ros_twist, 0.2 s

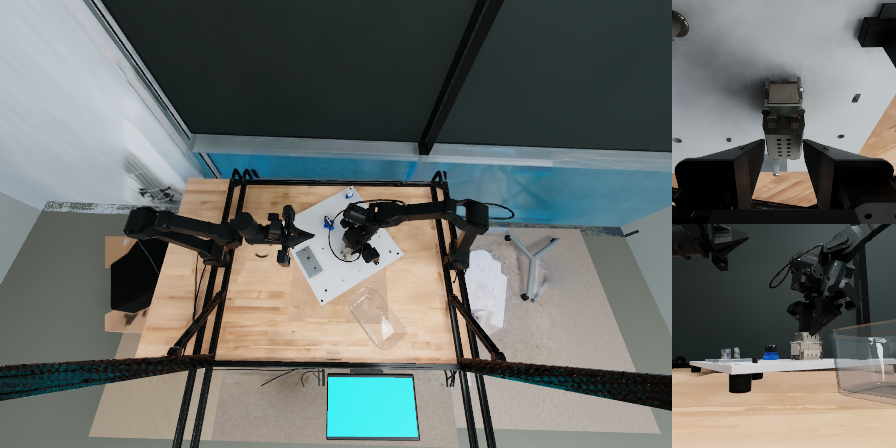R 409 -22 89, 43 27 -86, -52 85 1, 32. Camera 458 314 1038, 1 -42 -91, -100 -2 0

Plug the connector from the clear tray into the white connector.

twist: {linear: {x: 0.002, y: 0.006, z: -0.015}, angular: {x: 0.00, y: 0.00, z: 0.00}}
gripper: {position: 0.000}
